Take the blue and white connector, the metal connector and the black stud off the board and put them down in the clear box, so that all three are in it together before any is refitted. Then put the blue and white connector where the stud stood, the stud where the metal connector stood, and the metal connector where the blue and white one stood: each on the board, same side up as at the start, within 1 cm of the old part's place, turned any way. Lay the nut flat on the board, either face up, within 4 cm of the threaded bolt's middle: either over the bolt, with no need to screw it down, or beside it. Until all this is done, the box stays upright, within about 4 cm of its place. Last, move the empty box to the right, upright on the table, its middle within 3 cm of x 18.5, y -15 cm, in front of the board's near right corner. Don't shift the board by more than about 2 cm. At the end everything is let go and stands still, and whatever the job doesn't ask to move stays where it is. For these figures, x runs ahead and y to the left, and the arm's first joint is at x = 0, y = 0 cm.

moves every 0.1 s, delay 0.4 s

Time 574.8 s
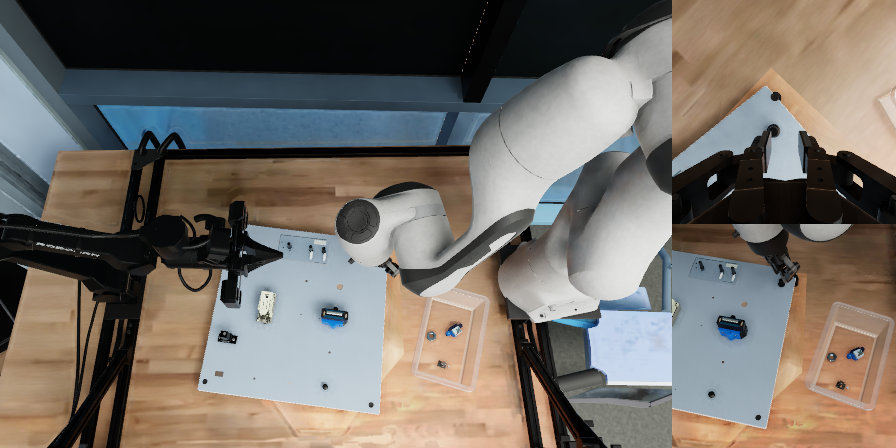C567 R527743338519597517569499427026e592594330

R499500502
hold
hold
R500508501
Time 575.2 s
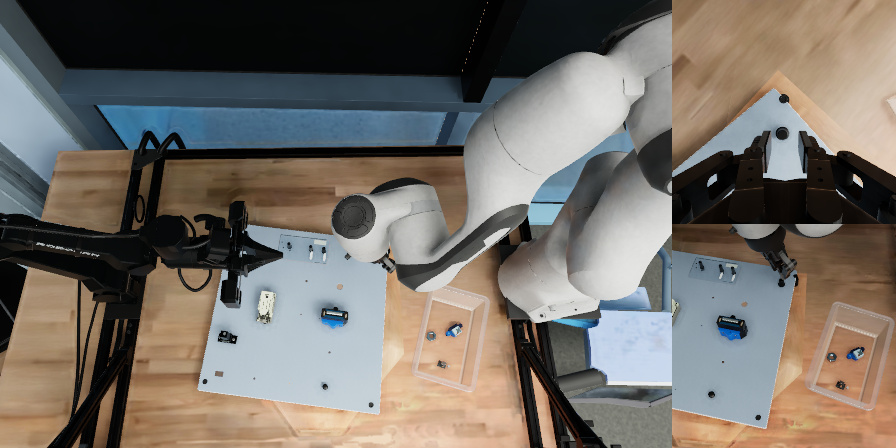C567 R525744341519597517568499427026e590595331

R500514501
R500518501
R498514501
R498507501
R499506500
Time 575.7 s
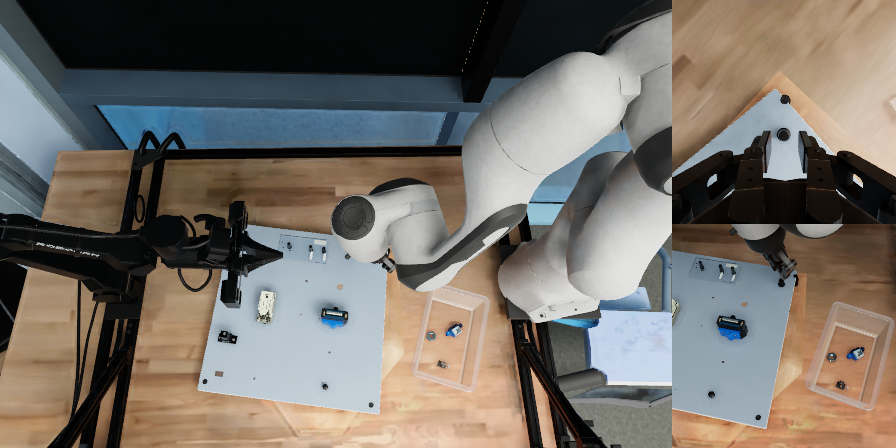C567 R525745341519597517568499427026e589595332

R499507501
R499508501
R499508500
R499506500
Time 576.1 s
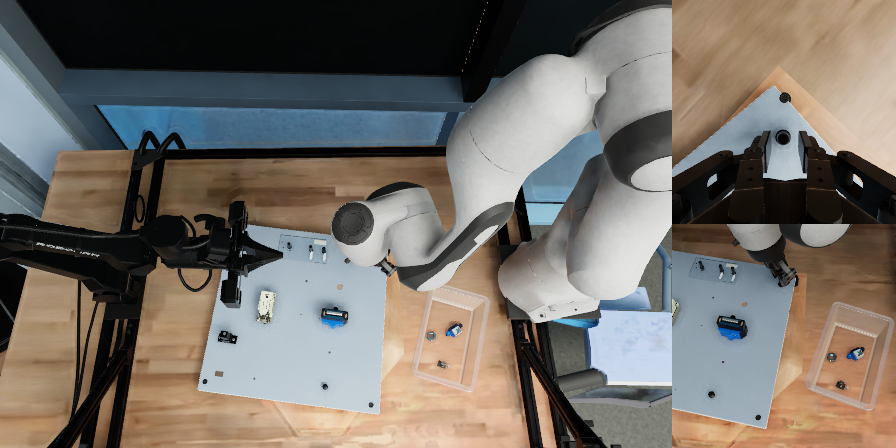C567 R525750341519597517568499427026e584597334

R499504500500500501474
R498502501500501501474
R499501501500500500477
R500501500500500500485
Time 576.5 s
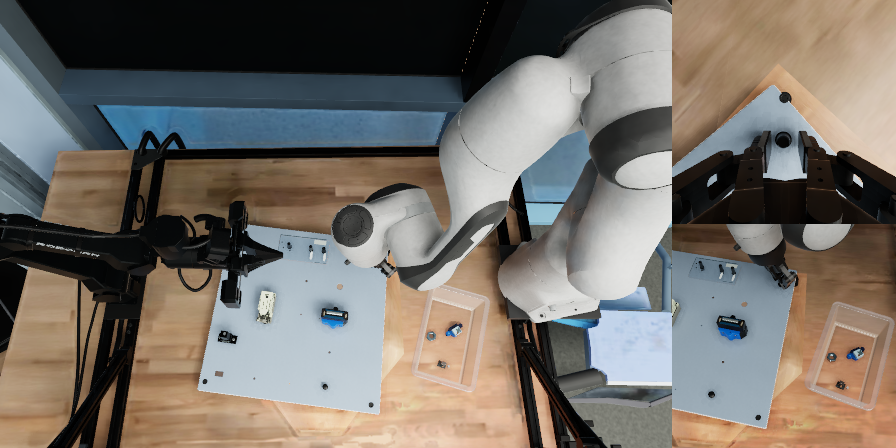C567 R526753341519597517568499427026e581598335

R500501500500500500485
R500501500500500500485
R500492500
R500484500
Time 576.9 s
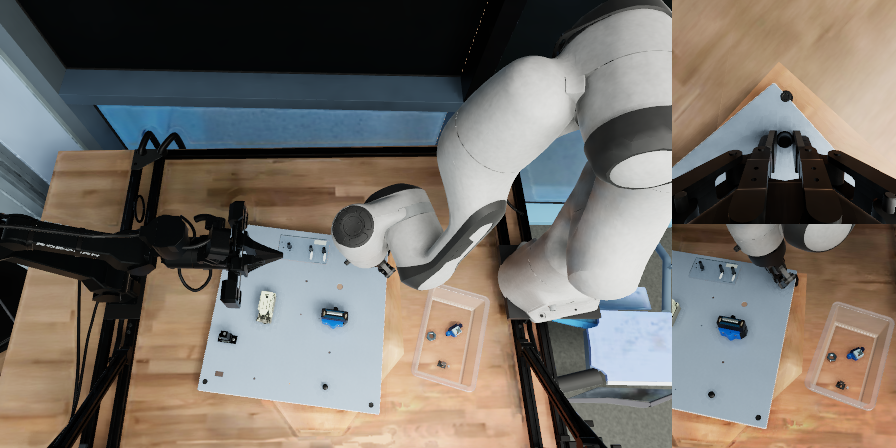C567 R525754341519597517568500426015e581598335

R508477490
R516475481
R524484473
R522490474500501500490
R521493476
R521492475
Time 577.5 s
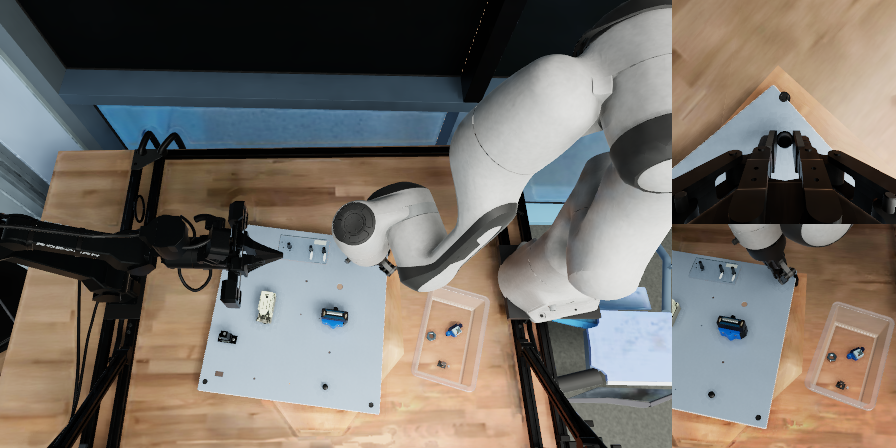C567 R527748339519597517568500427015e586596332

R522491475
R522491474500501500490
R521493475
R521493475500502500490
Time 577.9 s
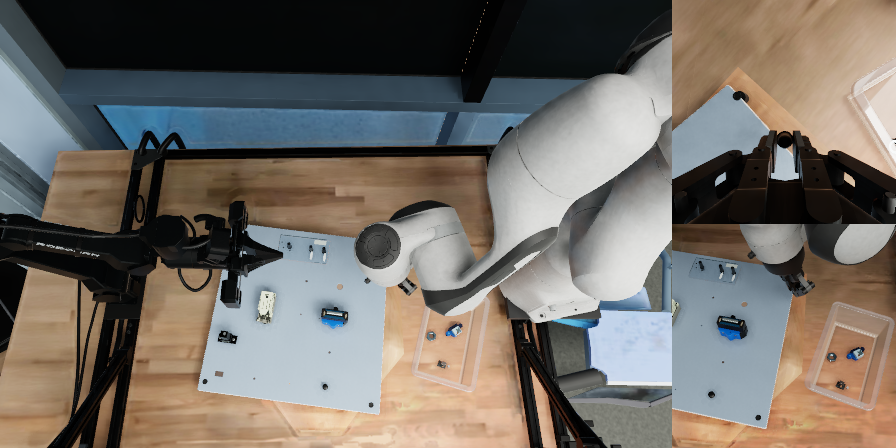C567 R535744328519597517567500426015e597593326

R522494475
R522494474
R522496475
R521498475
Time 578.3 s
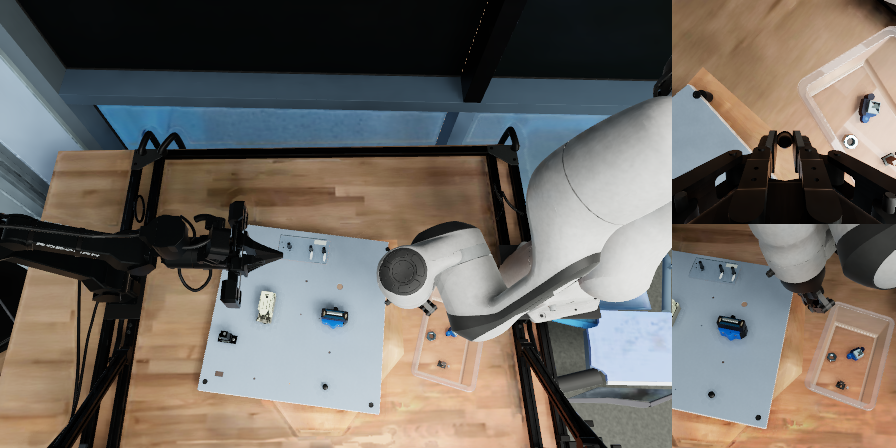C567 R544742317520597517567500425015e607592322

R521502475
R521505475500501501490
R520511477
R518516479499501500490
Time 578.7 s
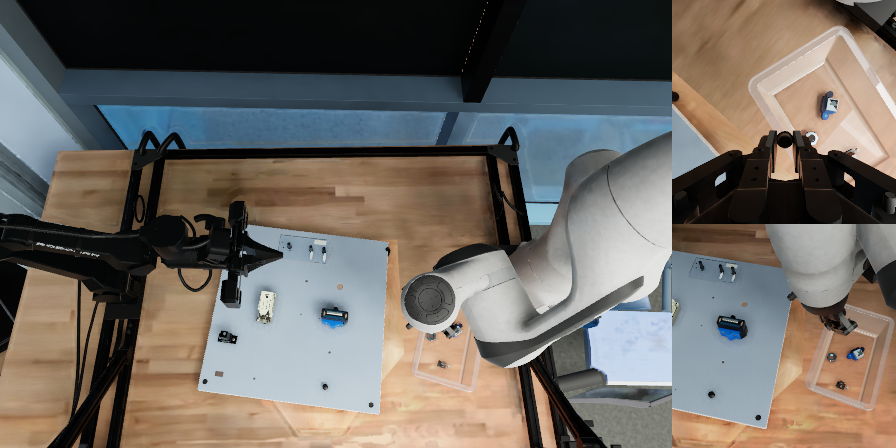C567 R553740307520597517566500425015e615592320

R514524483
R509525487500501500490
R504518493
R501514497
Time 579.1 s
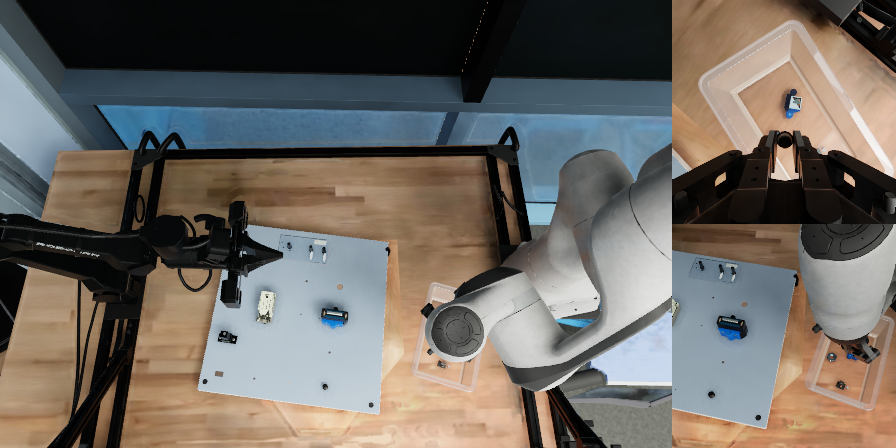C567 R561743297519597517566500425015e616592319

R499513499
R501515499
R500512498
R498508499500501501490
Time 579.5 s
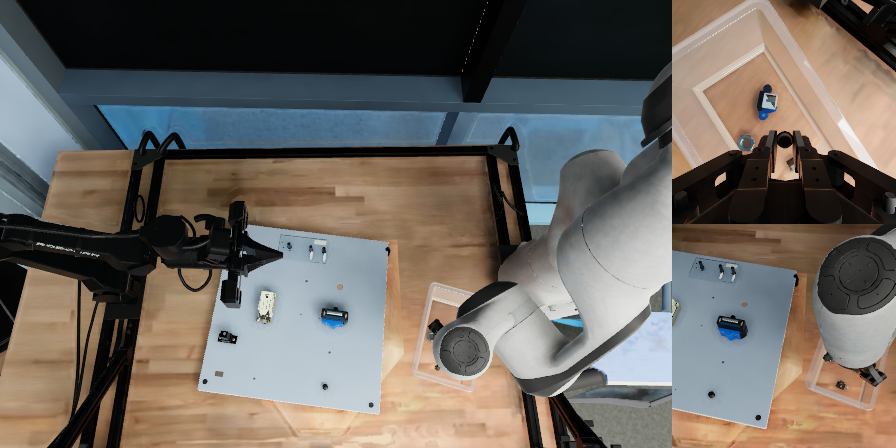C567 R565752292520597517565500424015e602593316

R498505500
R499505500
R499505501
R499507500
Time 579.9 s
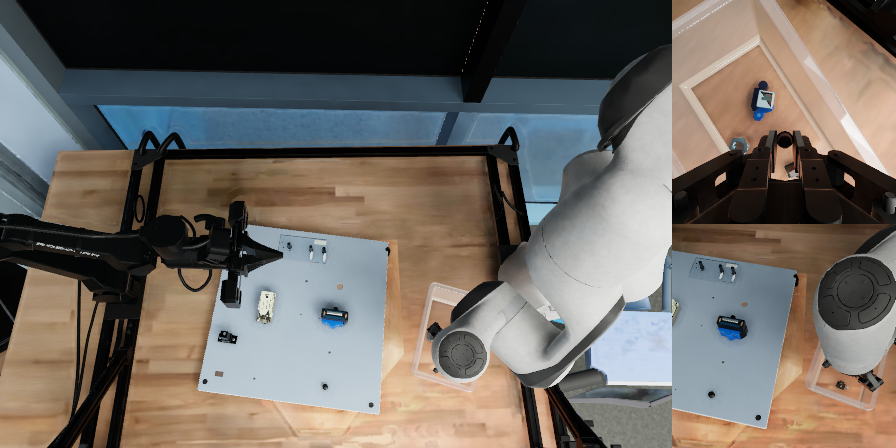C567 R565757291520597517565500424015e593595317

R499507500
R499504500
hold
R499500500500500500515
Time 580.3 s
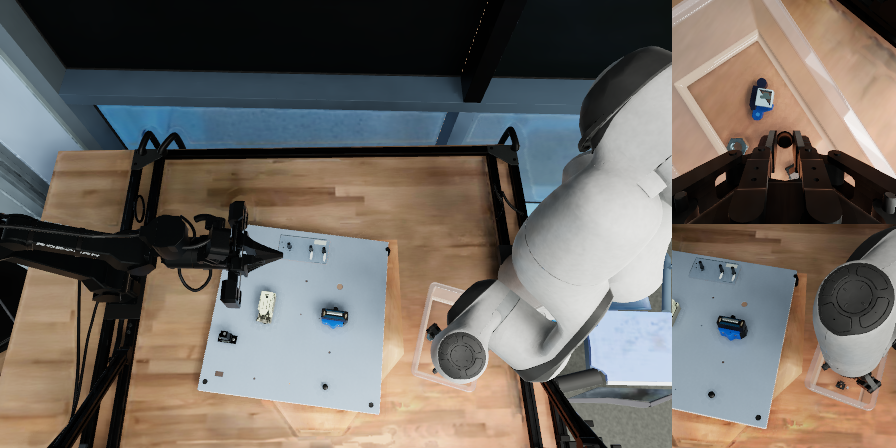C567 R565760291520597517564500423015e588596317

R499500500500500500515
R499500500500500500515
R500500500500500500508
hold
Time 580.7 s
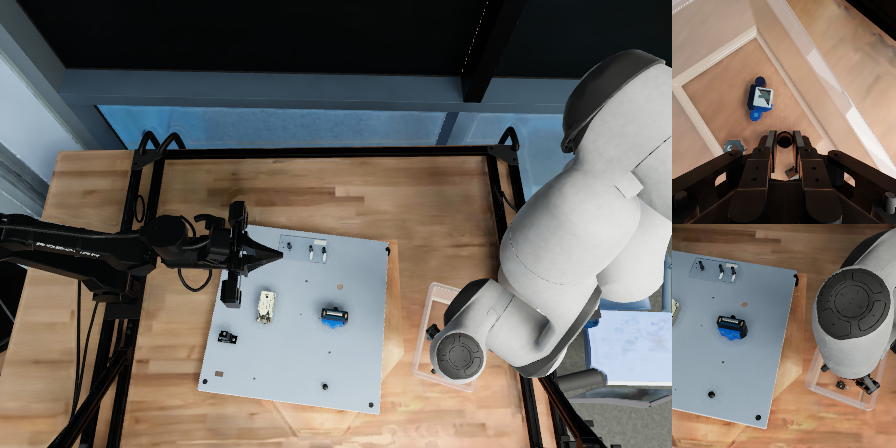C567 R565761291520597517564500423015e585597317

hold
R500489500
R500478500
R503473512501505499500
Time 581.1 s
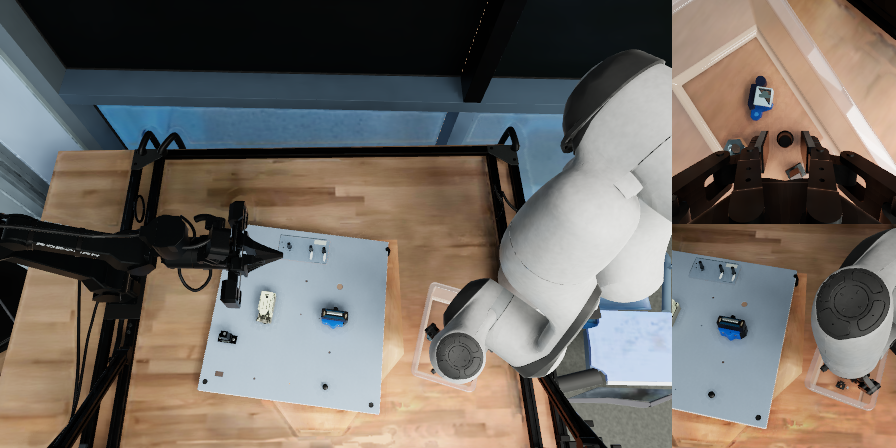C567 R565761291520597517564500423030e587597317

R509477523503511497500
R509490522501510496507
R504496512500505498507
R503500506500503499505
R503499507501503499500
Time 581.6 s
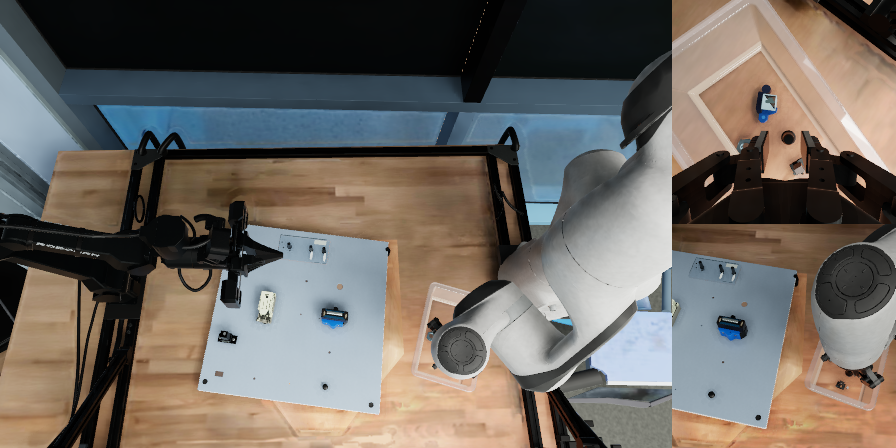C567 R566753294522596517560501420030e600593316

R502498508501503499500
R502498508501503499500
R503499506
R501499504
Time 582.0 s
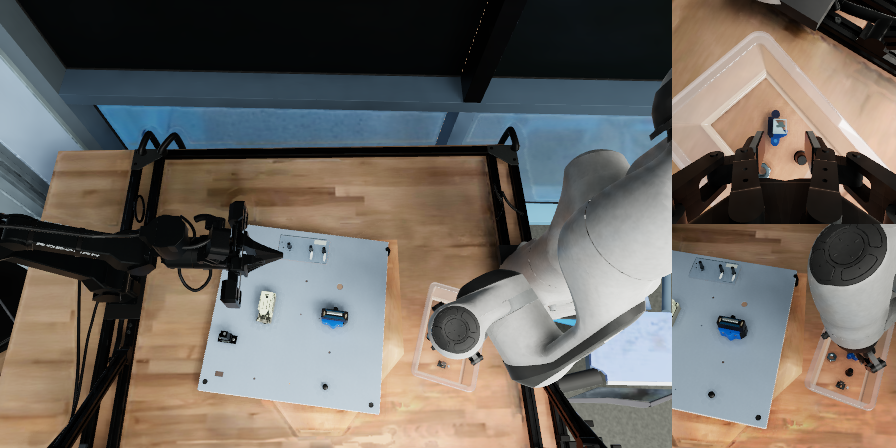C567 R568752299526595516553499415037e606593317

R500499502
hold
hold
hold
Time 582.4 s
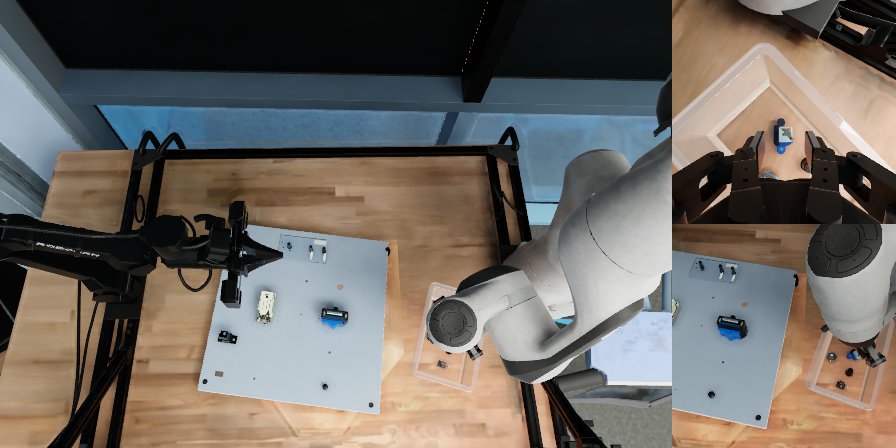C567 R569751302528595516550500414037e607592317

R501508501500501500500
R500514501
R500518500500501501500
R499515499
R499508499
R499507499
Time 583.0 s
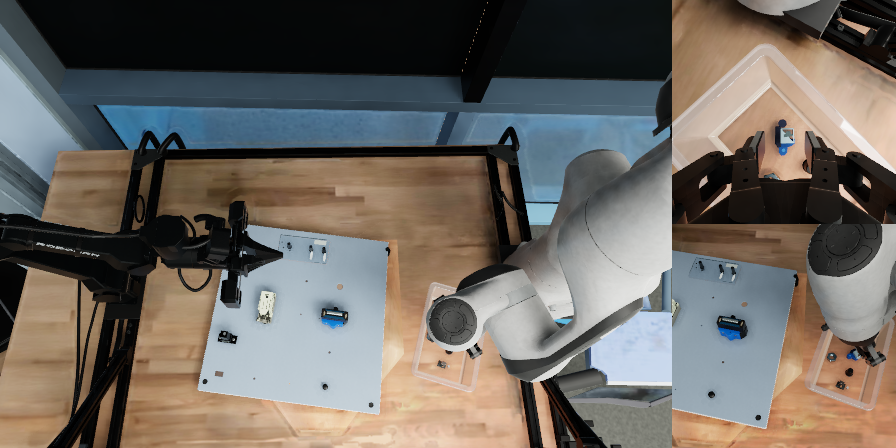C567 R569753302528595516550500413037e605593317

R499507499
R499509499
R499508499
R499507499
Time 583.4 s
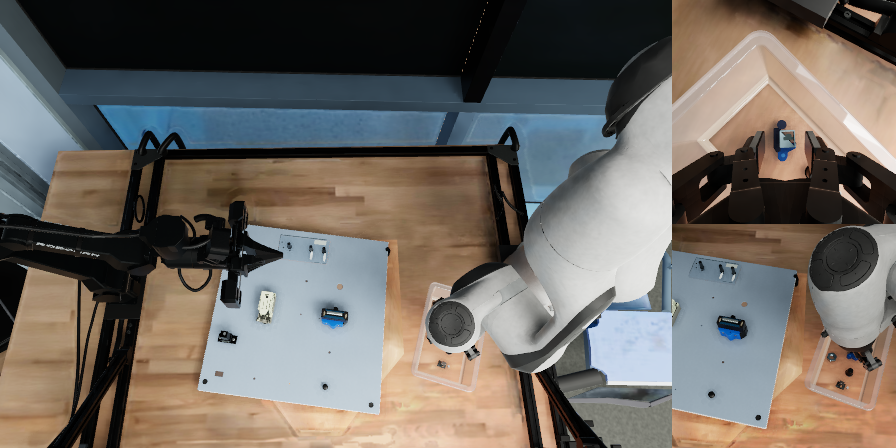C567 R569758302527595516549500413037e594594319

R500504499
R500502499
R499501499499500500463
R499501499499500501463
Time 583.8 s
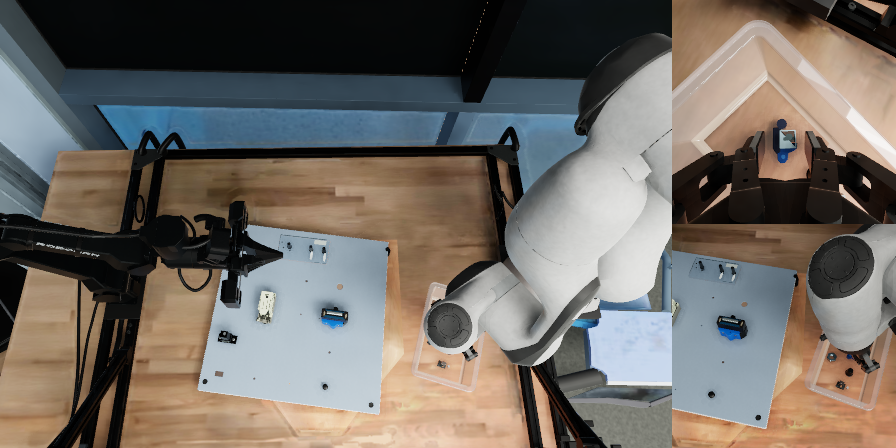C567 R569761302527595516549500413037e588596320

R500501499500500500466
R501501500500500500476
R501501500500500500478
R501501500500500500478
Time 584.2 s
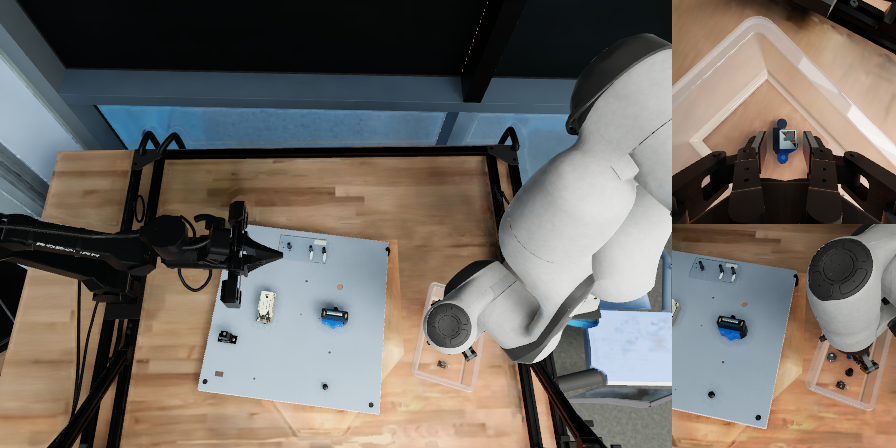C567 R569761302527595515549500413029e586596321

R501501500500500500478
R501492500
R501484500
R497466503500499500490
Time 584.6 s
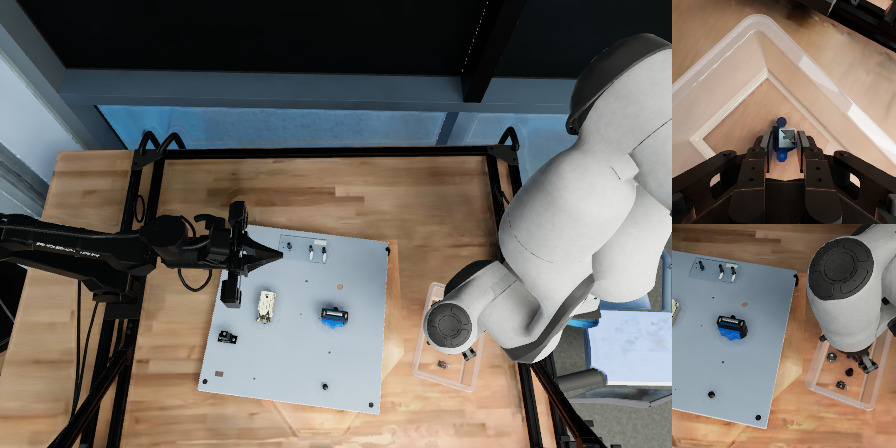C567 R569761302527595516549500413022e587596320

R494454505501498500490
R485455512500497499490
R478464519500496500490
R472481524
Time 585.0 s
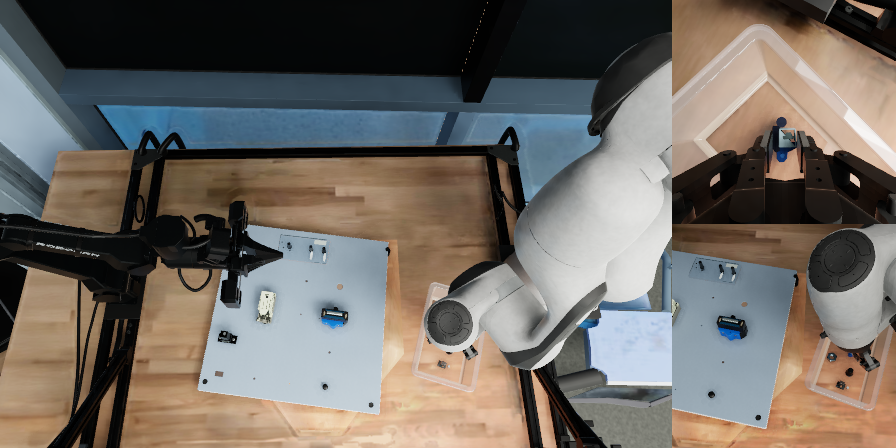C567 R569757302527595515549500413022e595595319

R472490524500498500490
R474497522500497500490
R473501522500497500490
R472504524500497500490
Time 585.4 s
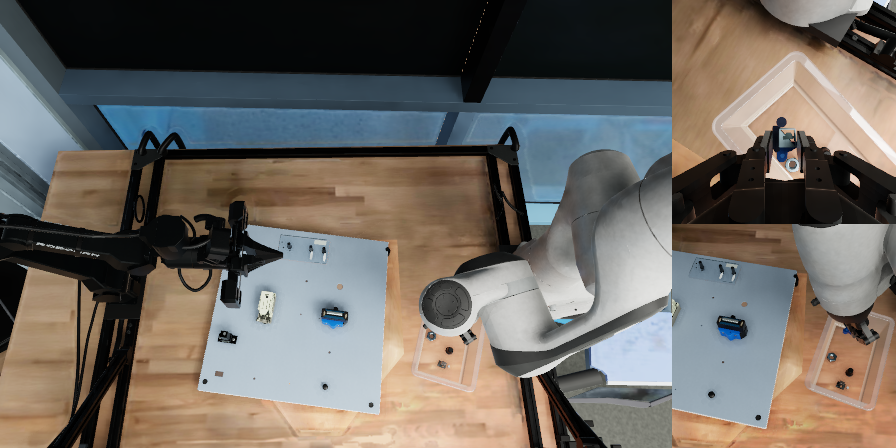C567 R562741308526595516553500415022e621593316

R472506523500497500490
R472507522500497500490
R472508522500497500490
R472508523500497500490
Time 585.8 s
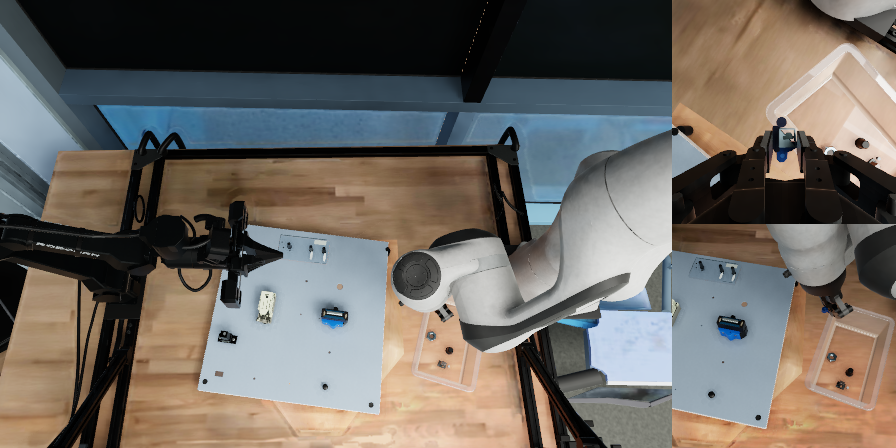C567 R551740318525595517556500417022e614592318

R472507523500497500490
R473507522
R475507519501498500490
R483505513
